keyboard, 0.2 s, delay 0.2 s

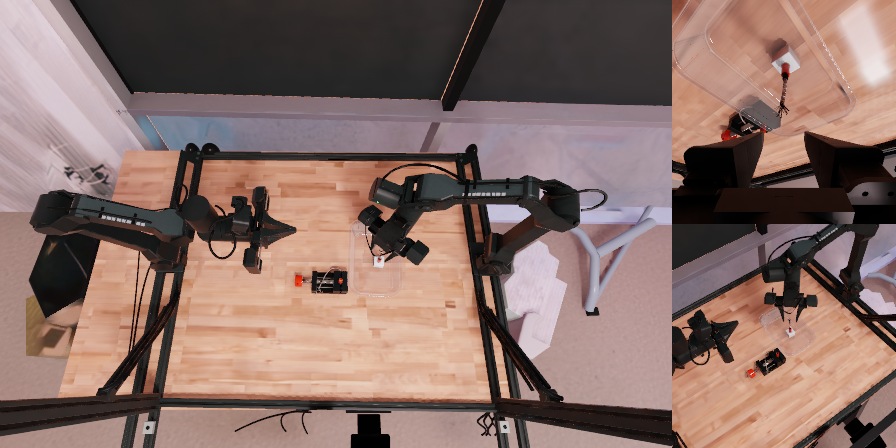R 147 899 314, -34 86 -38, 76 1 -65, 42. Camera 1024, 3 92 40, 100 -3 0

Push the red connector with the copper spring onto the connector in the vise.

> d1 f22 x14
